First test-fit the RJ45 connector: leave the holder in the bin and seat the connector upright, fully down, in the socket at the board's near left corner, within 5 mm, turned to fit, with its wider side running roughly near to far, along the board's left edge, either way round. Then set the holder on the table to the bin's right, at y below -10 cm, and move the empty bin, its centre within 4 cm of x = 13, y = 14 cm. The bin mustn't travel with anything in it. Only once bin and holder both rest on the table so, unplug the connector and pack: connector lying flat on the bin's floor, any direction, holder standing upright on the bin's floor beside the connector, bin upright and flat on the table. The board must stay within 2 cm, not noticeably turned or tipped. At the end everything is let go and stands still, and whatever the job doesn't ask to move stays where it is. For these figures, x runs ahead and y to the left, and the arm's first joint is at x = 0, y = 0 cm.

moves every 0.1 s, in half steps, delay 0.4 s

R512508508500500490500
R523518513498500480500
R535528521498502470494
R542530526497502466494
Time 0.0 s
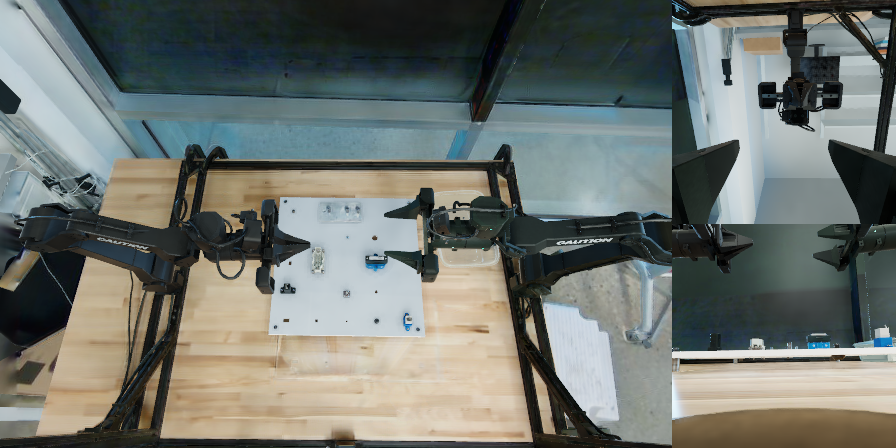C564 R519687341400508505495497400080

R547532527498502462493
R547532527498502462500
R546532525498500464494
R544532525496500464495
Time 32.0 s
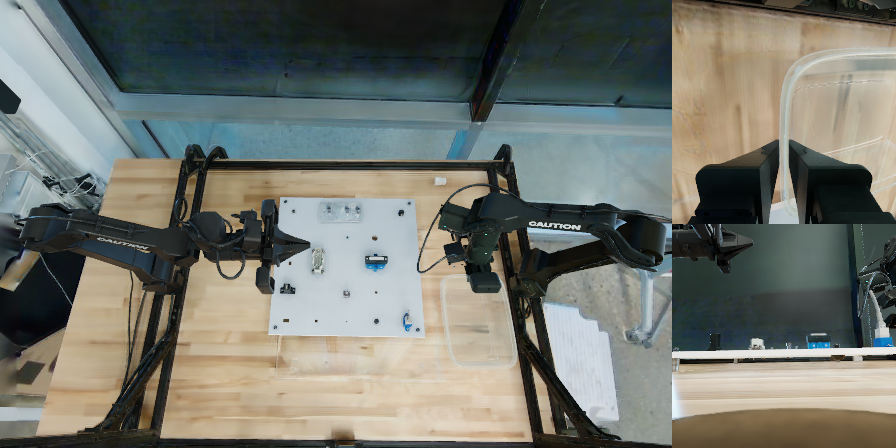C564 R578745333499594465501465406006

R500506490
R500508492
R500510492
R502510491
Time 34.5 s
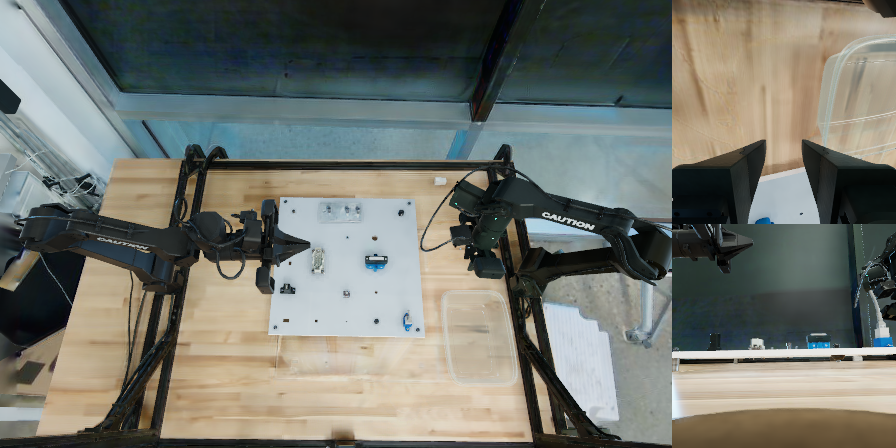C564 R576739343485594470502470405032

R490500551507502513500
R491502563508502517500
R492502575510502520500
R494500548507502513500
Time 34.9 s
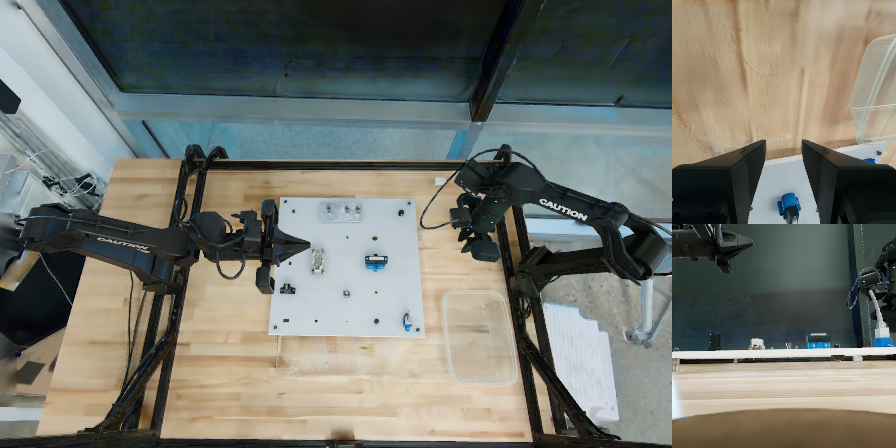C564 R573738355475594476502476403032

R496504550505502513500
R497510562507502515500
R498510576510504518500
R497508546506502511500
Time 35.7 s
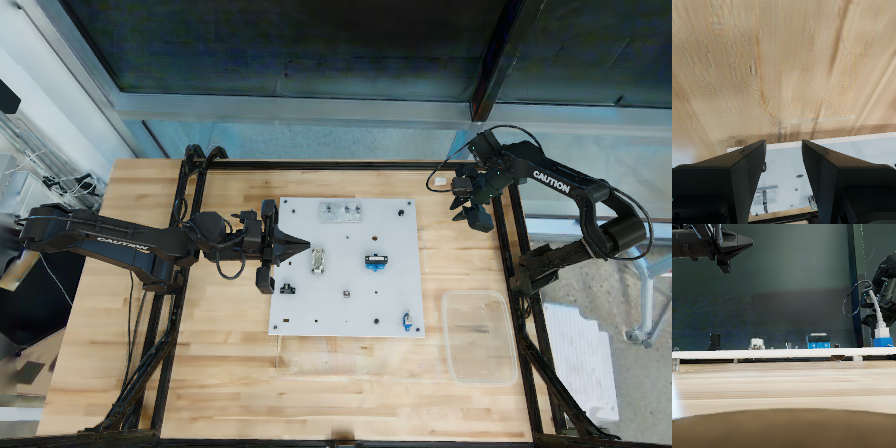C564 R571740378455588486502486401032

R507520572508504519500
R508520568508502519500
R504512540506500511500
R505510534506502509500
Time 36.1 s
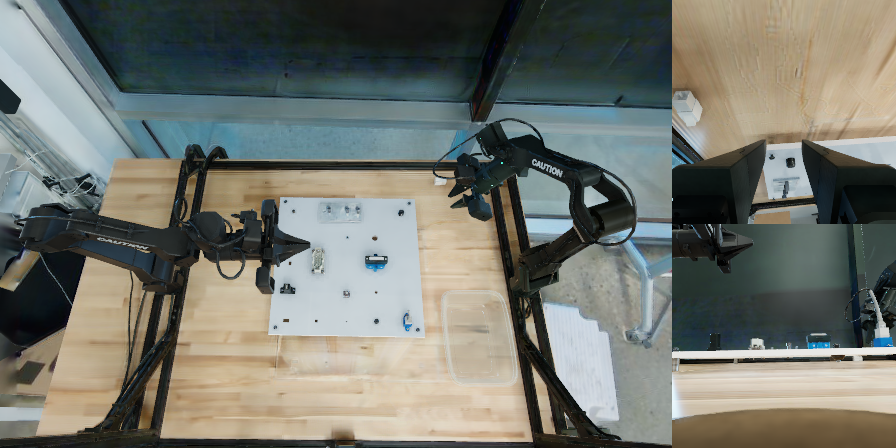C564 R572744390446583491502491400032

R504512538504502509500
R505510542504502511500
R503508534504500507500
R503508526503500505500
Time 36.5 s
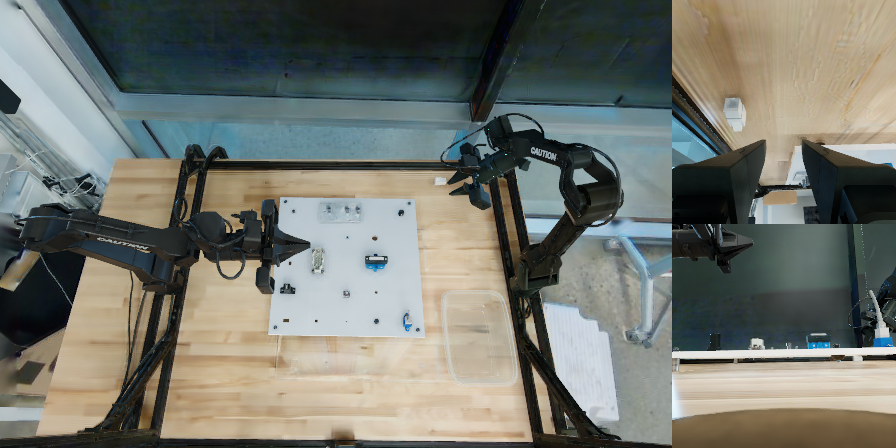C564 R574747401437578496501496400032

R502506518503500505500
R501504514
R501502514503500503500
R503504514
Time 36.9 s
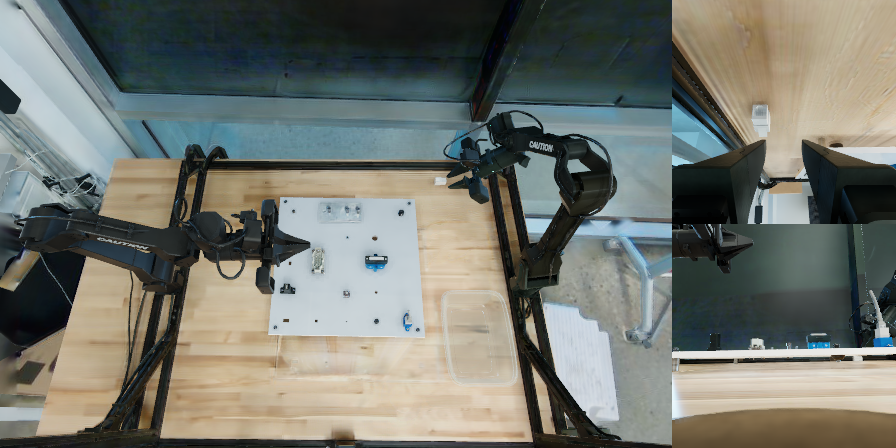C564 R575749408432574499500498400032

R503504512503502503500
R501502512
R501504512501500504500
R502502508
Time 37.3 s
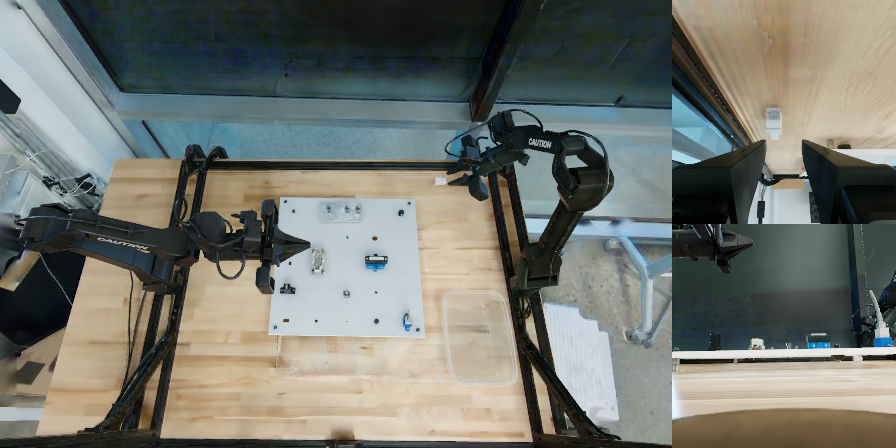C564 R575750411431572500499499400032

R501502504
hold
hold
hold
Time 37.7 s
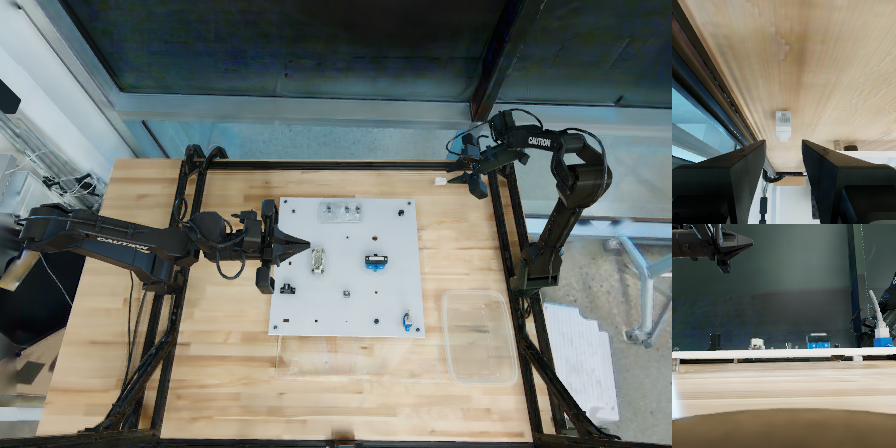C564 R575751413429571501499500400032

hold
R494510499
R486518501
R485520499
R492514500
R492512500
R492510500
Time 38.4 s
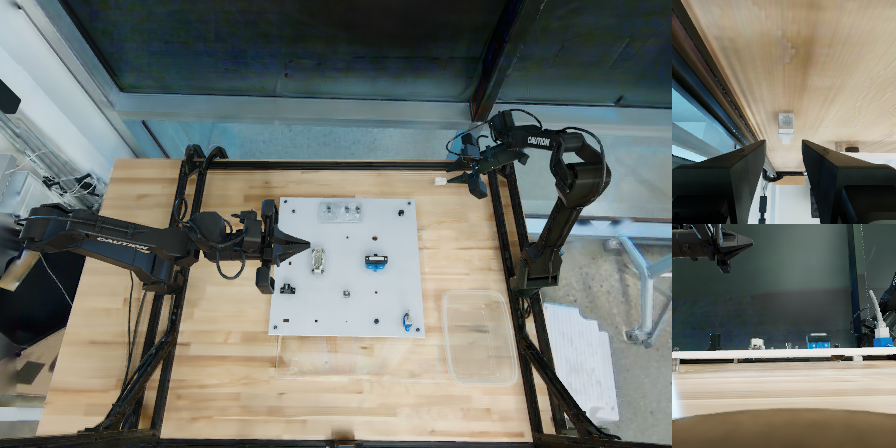C564 R575752413429570501499501400032

R492510500
R494510499
R494510499
R494508499
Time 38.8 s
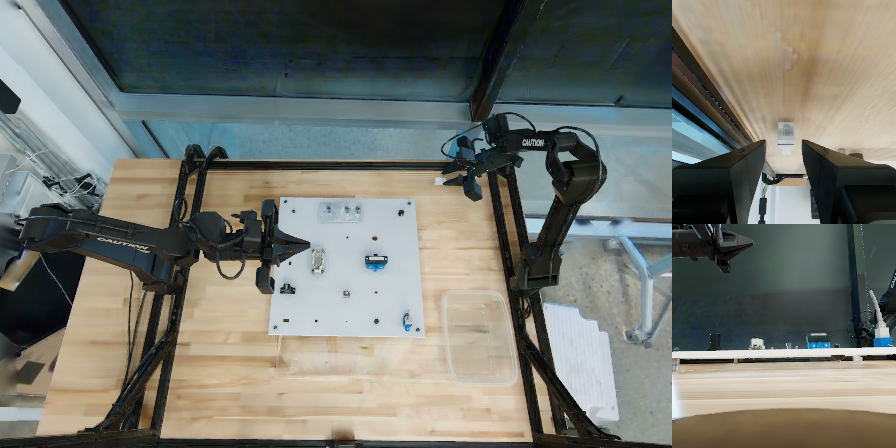C564 R572755413429570501499501400032

R496506499500500500468
R500504498500500500469
R500502498500502500481
R500502498498502500486
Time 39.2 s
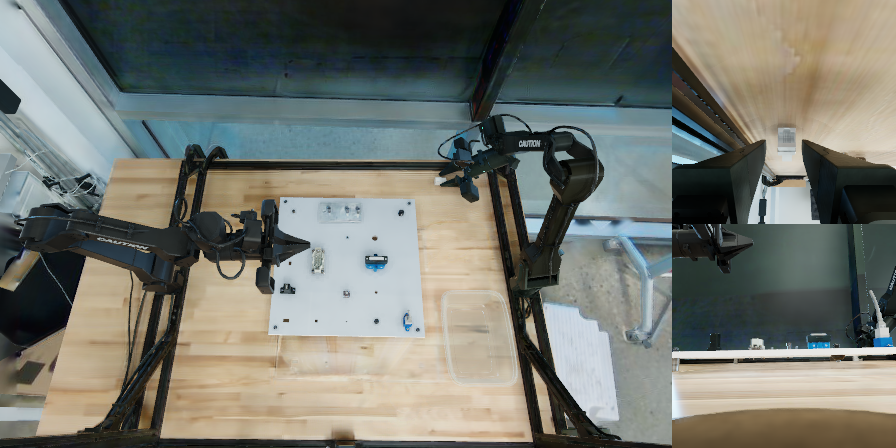C564 R571757413429570501499501400032

R500502498498500500486
R502502500500500500486
hold
hold
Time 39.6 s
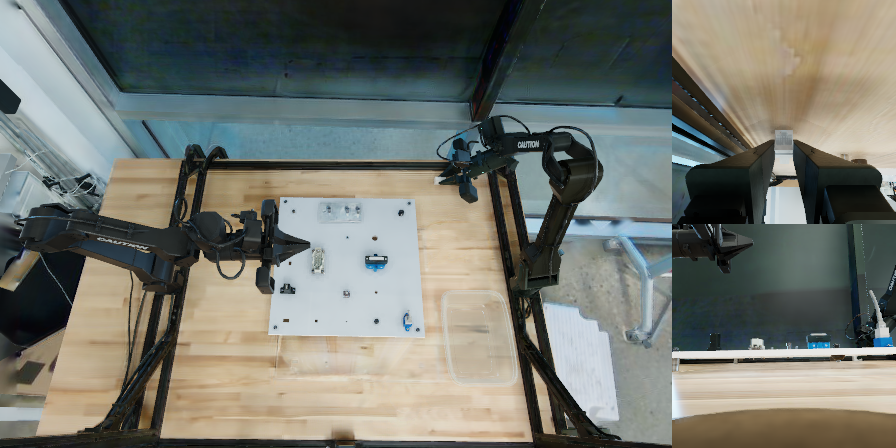C564 R570757413429570502499501400015

hold
hold
R499486494502496498490
R500470492505494495490
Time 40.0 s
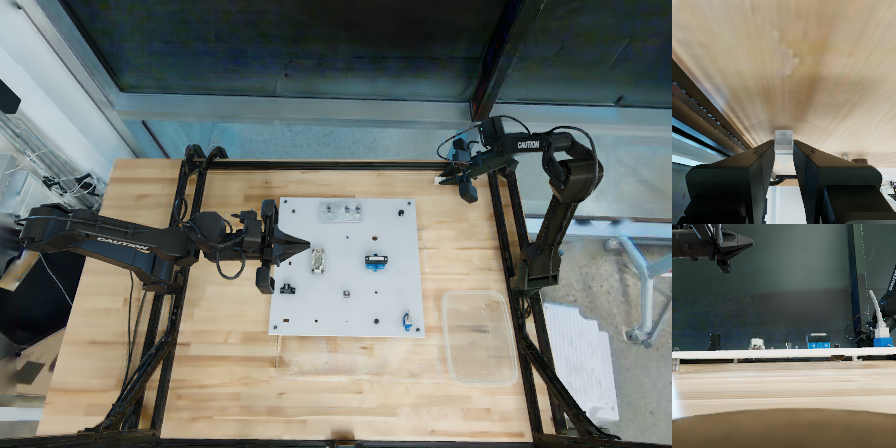C564 R570757413428570502499501400015

R499466486514488487490
R499470484523482483490
R500482480524478479490
R500490482524478479490
R500492482524478477490
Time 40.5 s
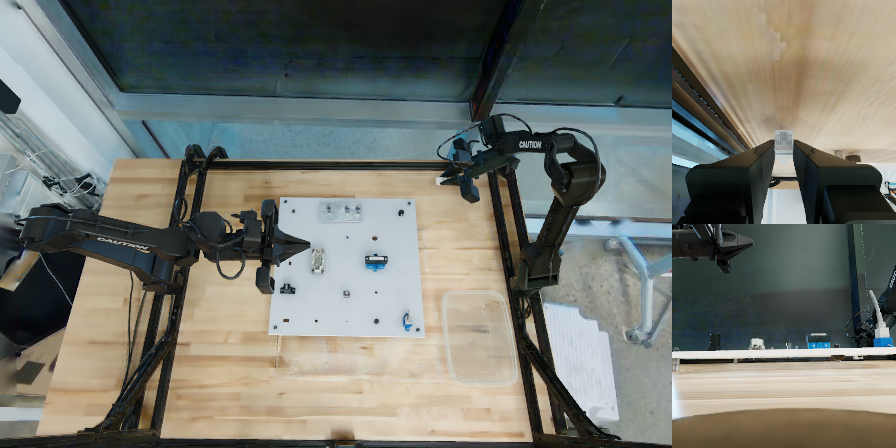C564 R571754412431572501502502400015

R500492482522478477490
R501492484524478479490
R500492482524478479490
R501492484524478479490
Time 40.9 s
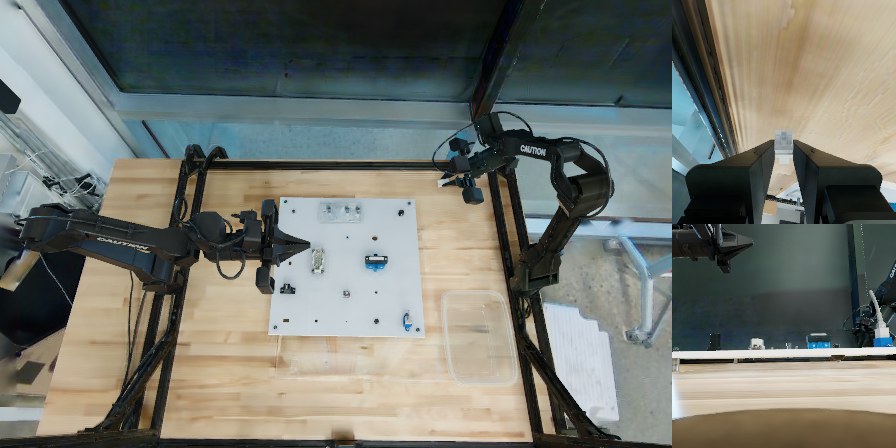C564 R571751408442581503518516403015

R501492484522478477490
R502494481522478477490
R502494481524478479490
R500494482524478479490
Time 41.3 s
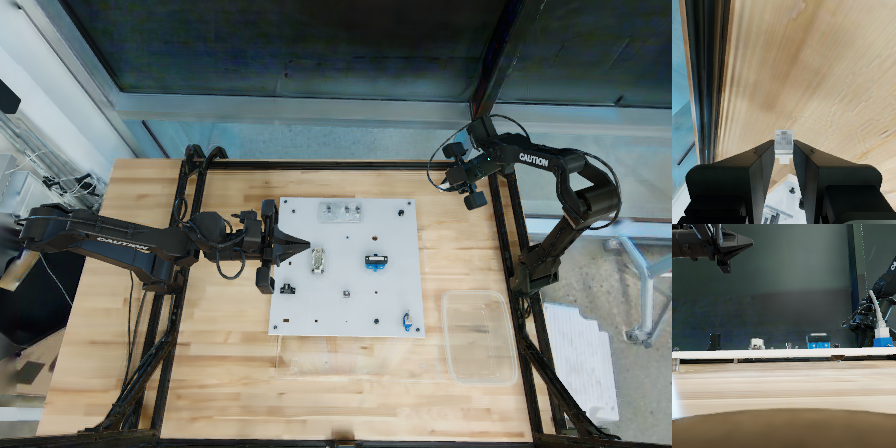C564 R571751403454589508536527411015

R498494482524478479490
R498496482522478479490
R500498482522478479490
R498498482524478477490
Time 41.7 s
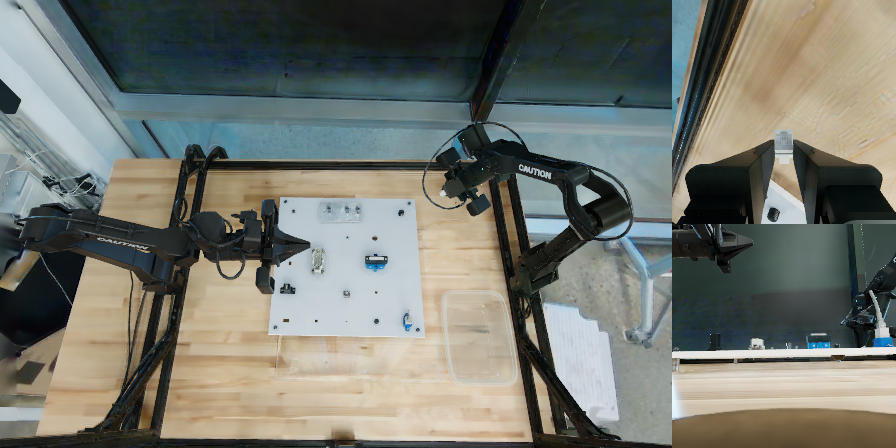C564 R572750399467593515554532422015

R501498484524478477490
R501500484524478479490
R500500482522478479490
R498502480522478479490
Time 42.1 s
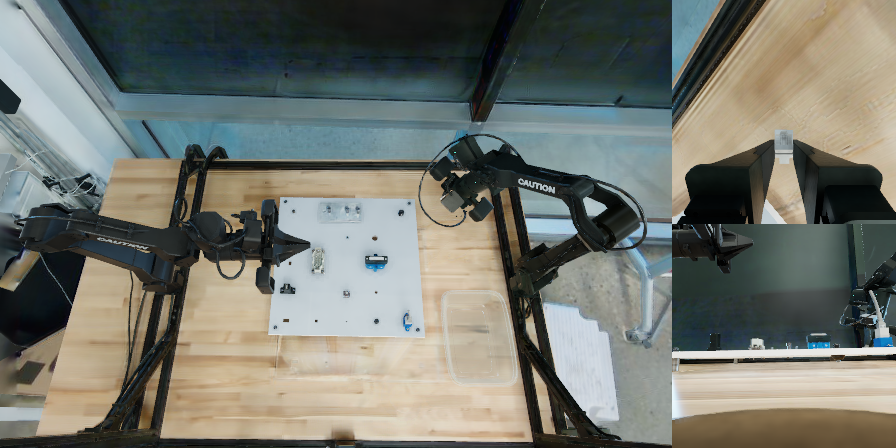C564 R572750395479594525571533437015

R498502482524478479490
R498502480524478479490
R498502480522478479490
R498502482522478479490
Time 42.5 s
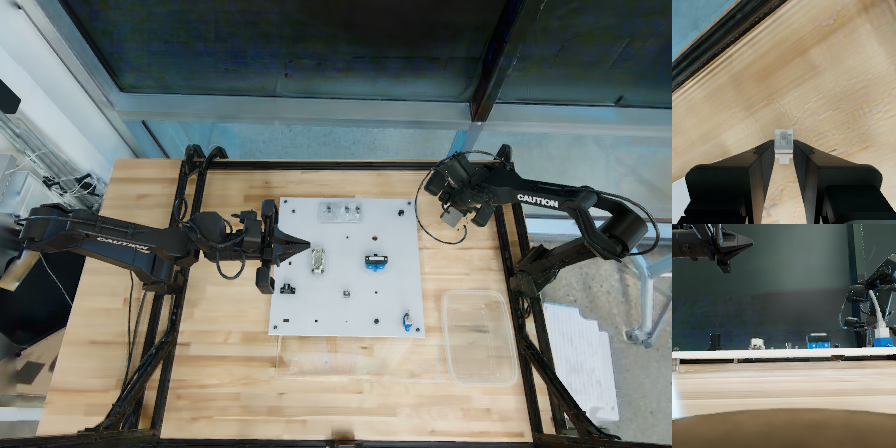C564 R572750391489592537584528455015

R498502482522478479490
R500504480524478477490
R498504480524478477490
R498506482521480481490
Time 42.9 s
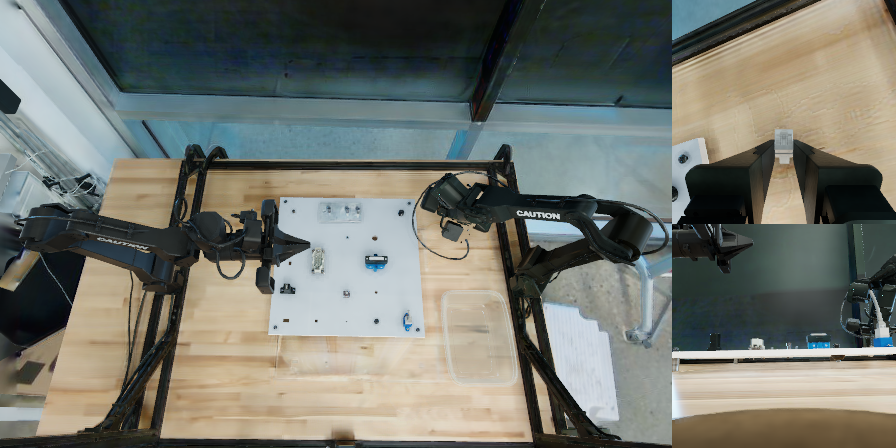C564 R572752387496587550594520473015

R497506486516484486490
R497506488514486487490
R497502495509492492490
R498506498
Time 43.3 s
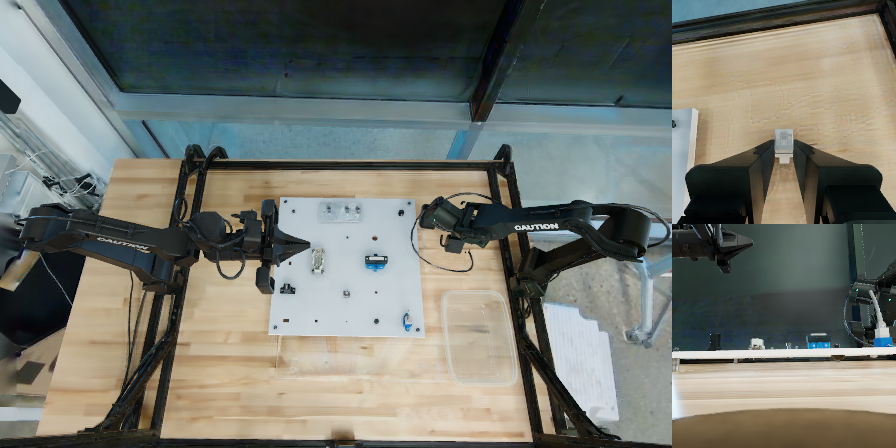C564 R572753383501578563599507490015

R498508500
R498510500
R496510499
R498508498
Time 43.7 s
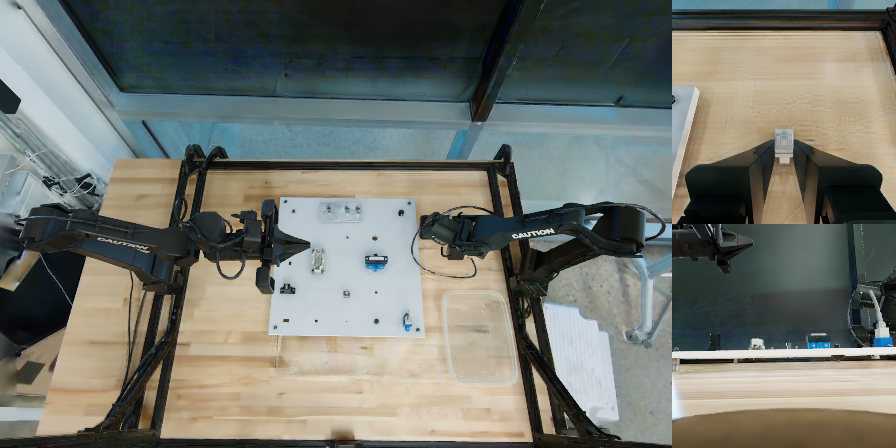C564 R572754382501573568600500498015

hold
hold
hold
hold
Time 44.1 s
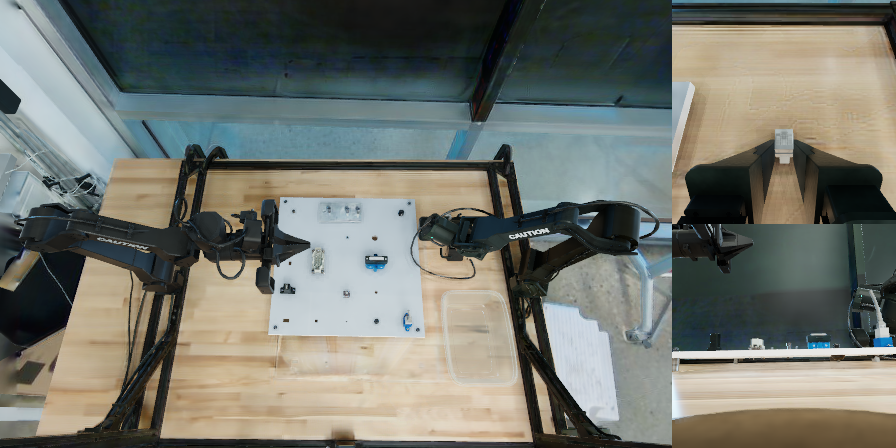C564 R572756382501573569600499499015

R498500500500500500522
R500500500500500500522
R499482496500500500518
R498466490
R493452479494500501500
R491446469486500501500
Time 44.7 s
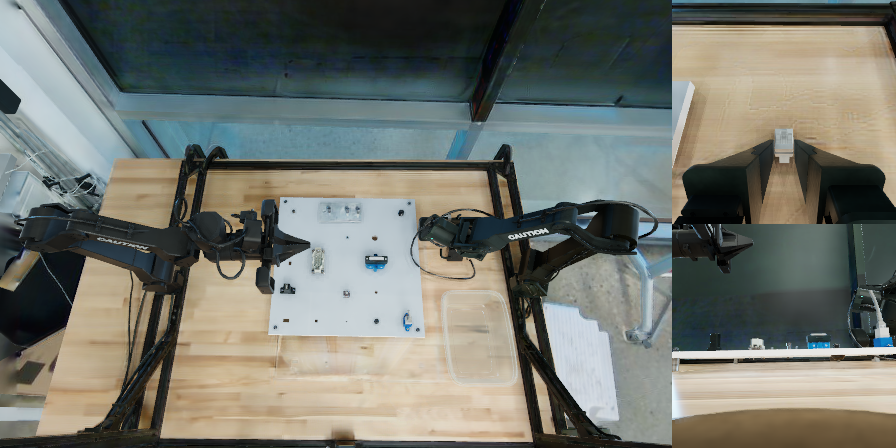C564 R572756381501573569600499499026

R479454459474500503500
R474466454465500501500
R467472452460500502500
R470472453460498502500
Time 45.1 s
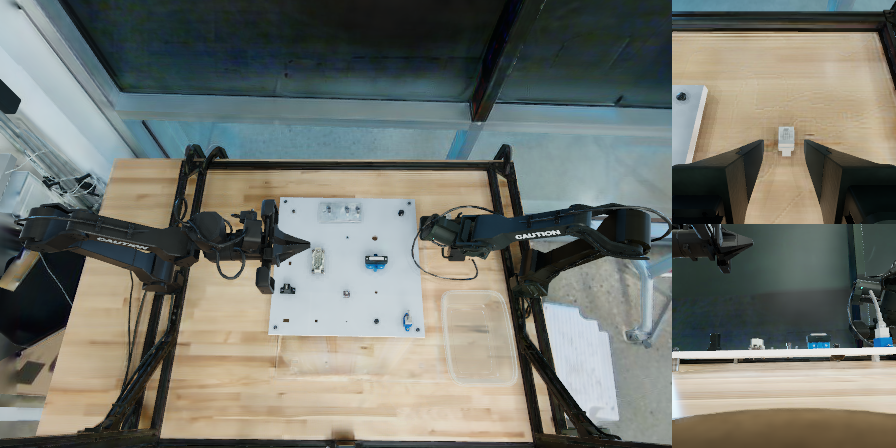C564 R571750378501575566600500499036

R469474451460498502500
R472474453461498500500
R469474451461500500500
R470476453461500500500
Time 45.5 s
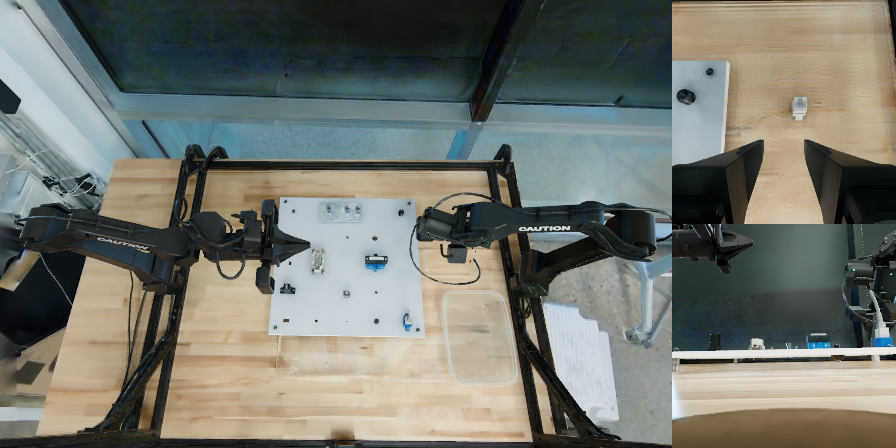C564 R567743369501589546600500498036

R472480453459498501500
R474482454460498502500
R473486452459498501500
R473490452461500500500
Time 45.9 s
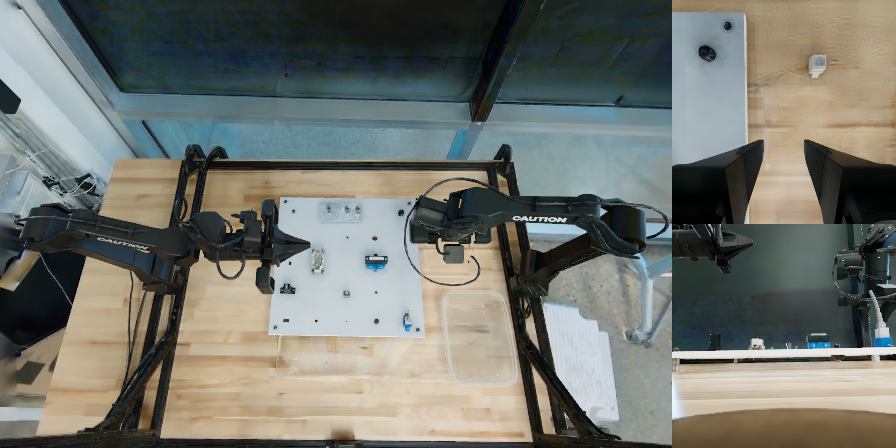C564 R561738360500598521600500499036

R474494454461500500500
R476496456462498502500
R478498456460498502500
R478500456459498501500
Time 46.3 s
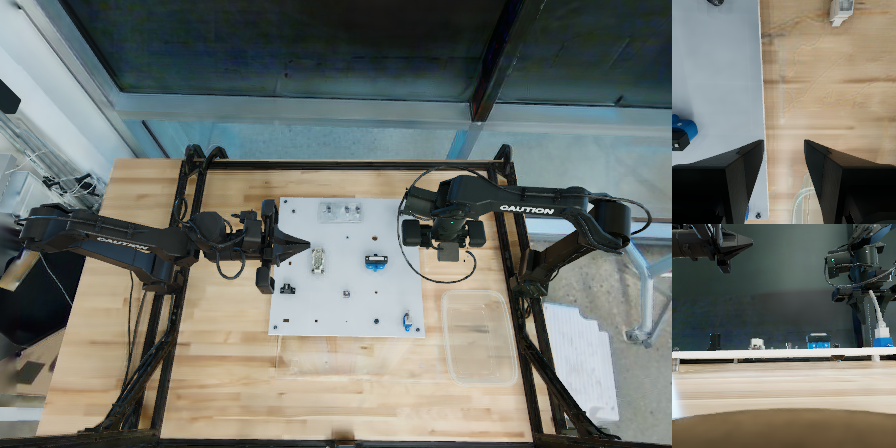C564 R555735351500600493600500498036

R478502456461498500500
R476504456461500500500
R478504456459500501500
R479504458459498501500
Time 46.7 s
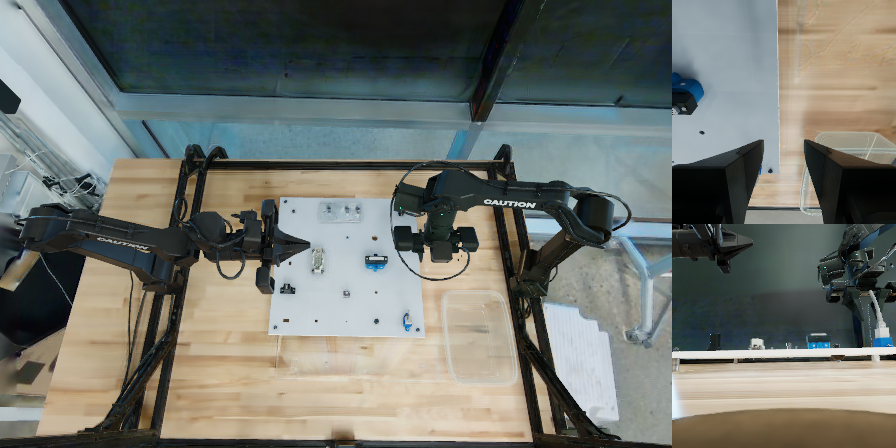C564 R551734342499594466600501499036

R479502458460498502500
R476504456462498502500
R477502458462500502500
R479504458461500500500
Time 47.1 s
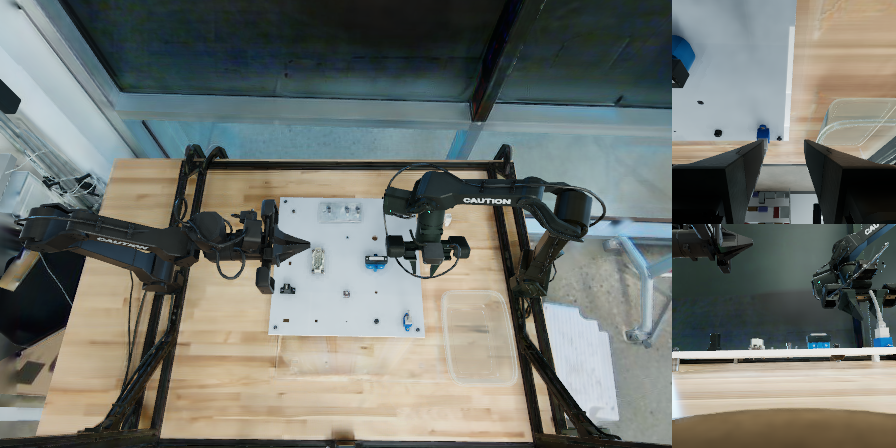C564 R546735333499581441600500498036

R477506452459500501500
R479508449464498502500
R487504466478498501500
R492506473490500502495
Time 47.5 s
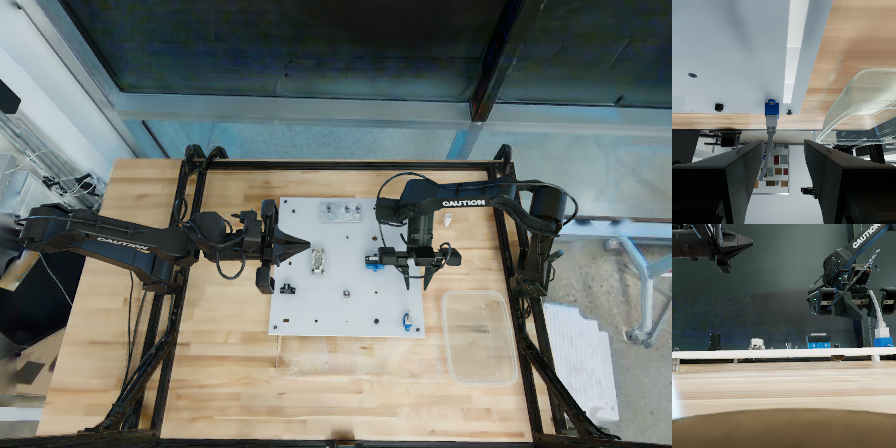C564 R542736324499561421600500499036

R496510472496500501495
R498512470
R497510476498500500500
R499506486
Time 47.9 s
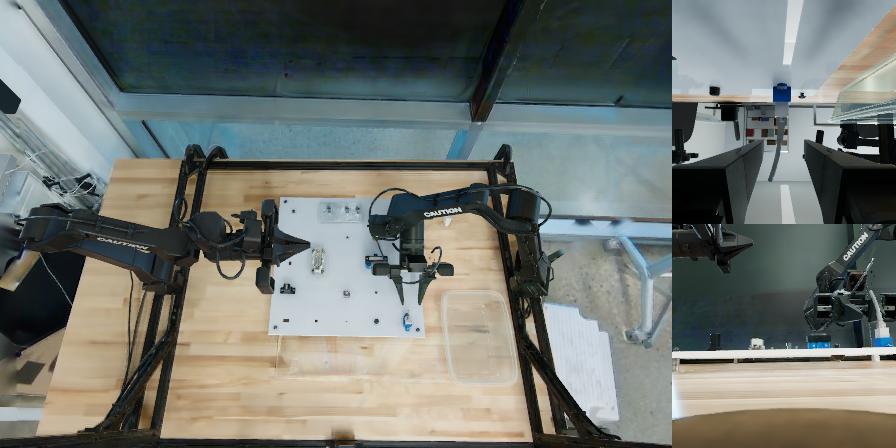C564 R539737316499544410600501499035

R497504488
R498502490
R499504488
R501504487
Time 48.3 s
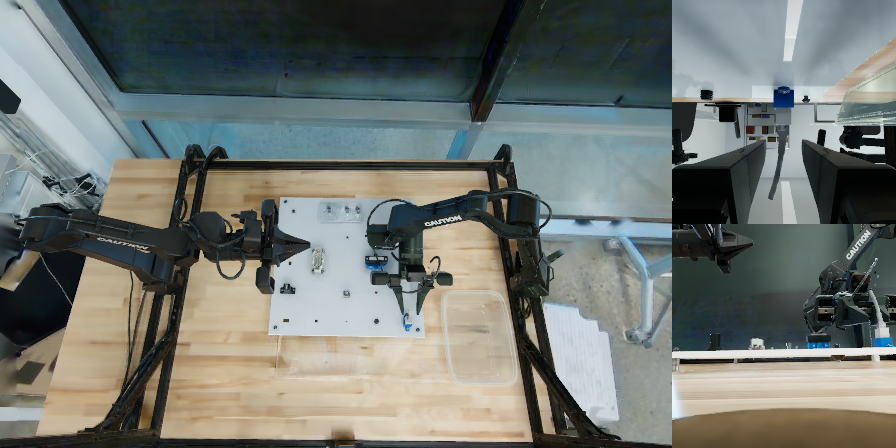C564 R538740311499542409600501499032

R500504490
R497504488
R498502492
hold
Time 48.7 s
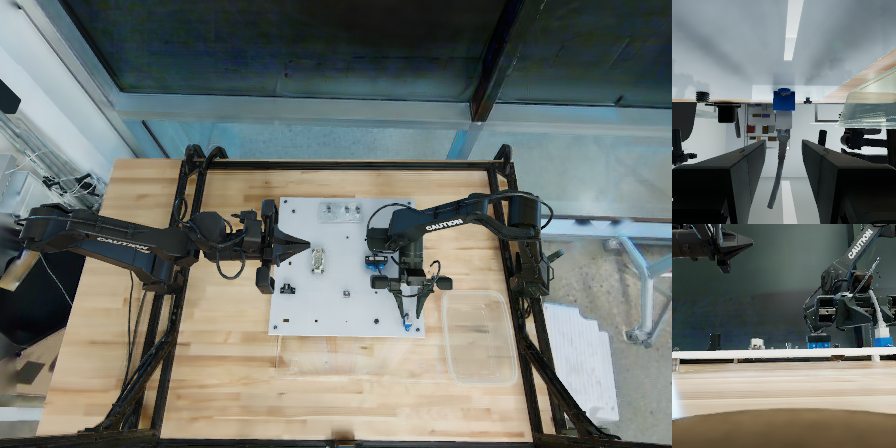C564 R538741309499542409600501499032

hold
hold
hold
hold
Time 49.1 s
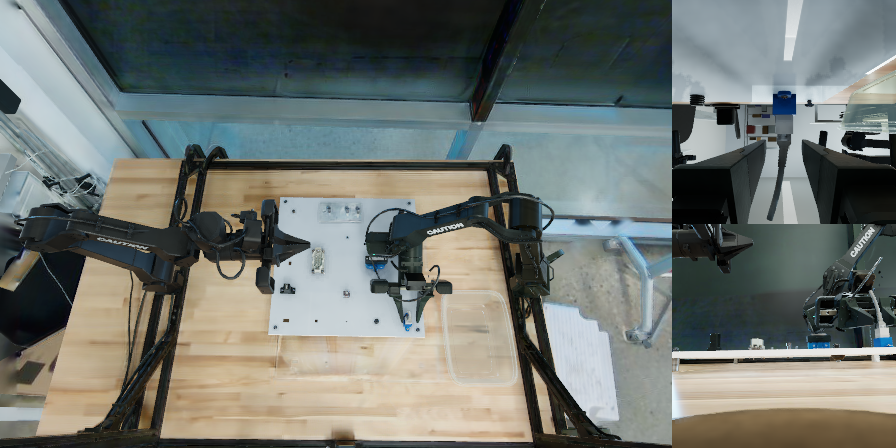C564 R538741307499542409600500499032

hold
R500500502498500500490
R500504502498500500490
R500502500500500500472
R500502498500500500478
R500500500500500500490
R500500500500500500490
R500500500500500500490
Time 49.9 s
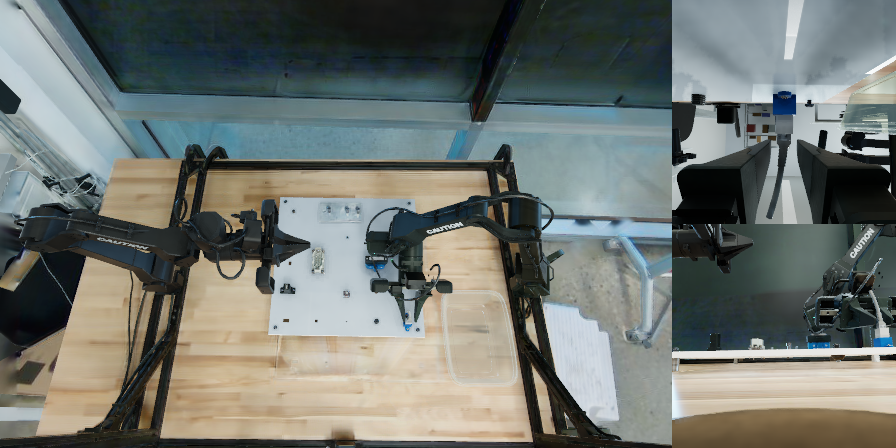C564 R538742307498541409600501499017

R502496500
R502488500
R500478500
R500472500
R500474500
R500478500
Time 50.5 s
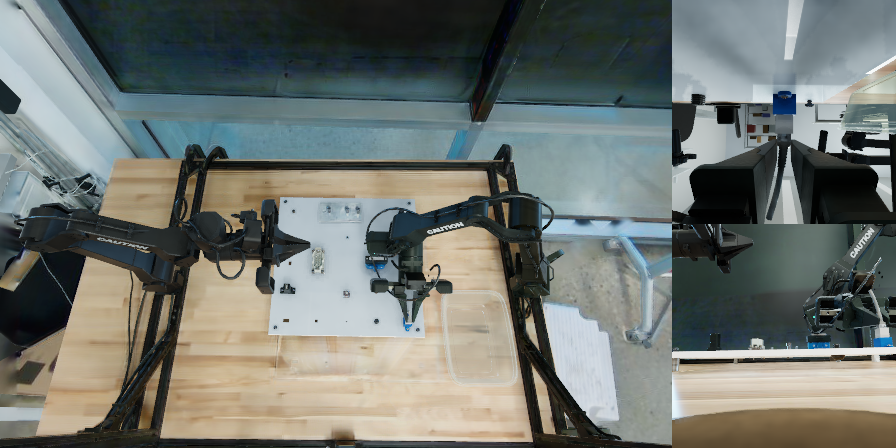C564 R538741307498542409600501499012

R500488502
R500496502
hold
hold
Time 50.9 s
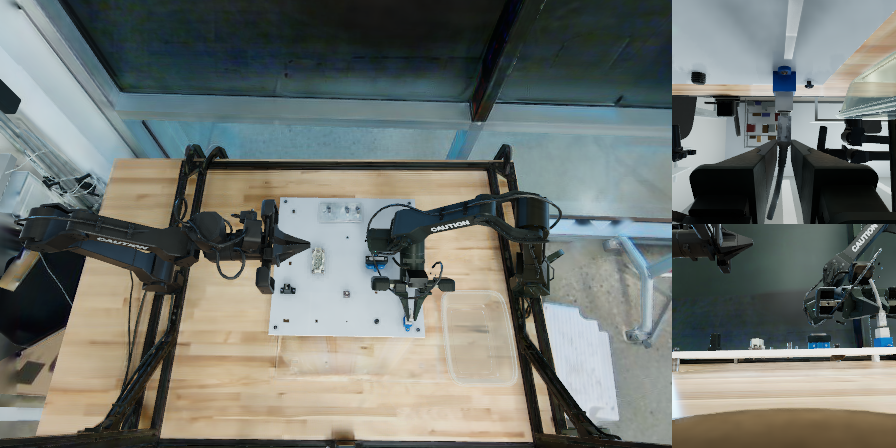C564 R538736307499542409600501499012

R516494499510500500490
R532488497520500500490
R548490496531502500490
R554496497537502500490
R556500496541502499490
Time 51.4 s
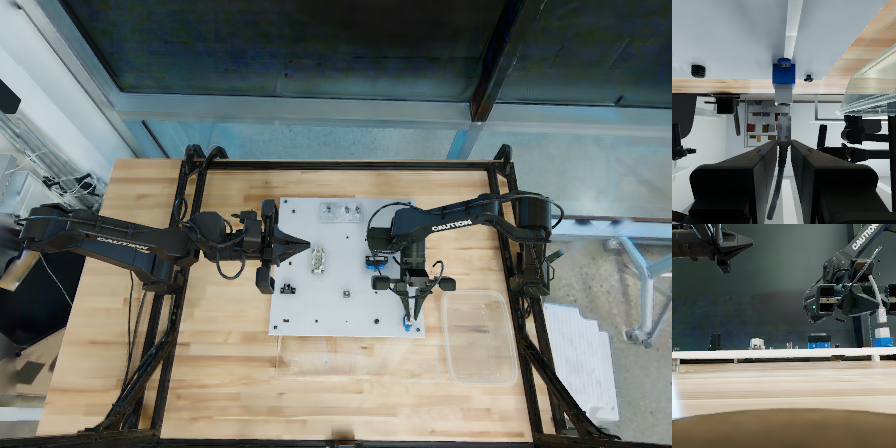C564 R539735307499542409600501499012

R554502497541500499490
R554504497541500499490
R554502497541502499490
R553502497541502499490
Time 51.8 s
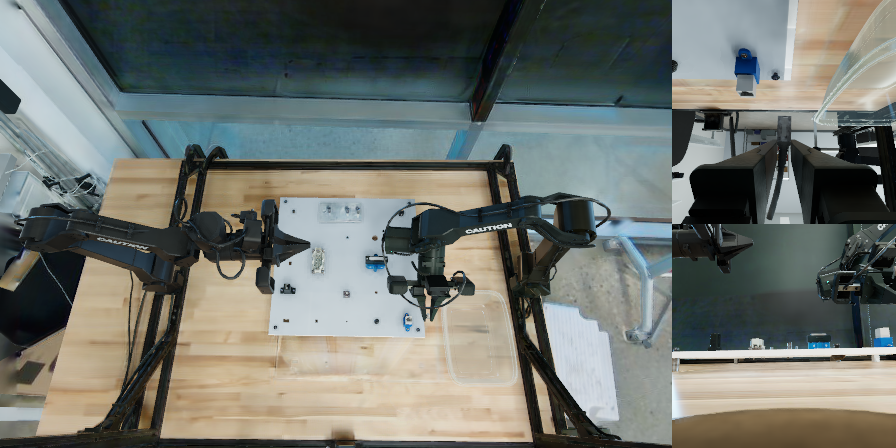C564 R548733306498561421600501499012

R554502497541502499490
R555504499541500499490
R553504499541502499490
R551510497541502499490
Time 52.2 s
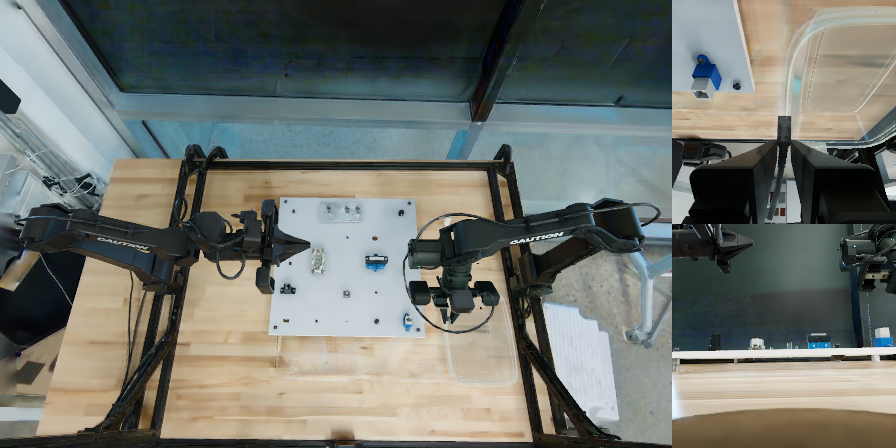C564 R559733305499581441600501499012

R547516498543502501490
R540530498541500499490
R535538499541500499490
R526552498541500499490
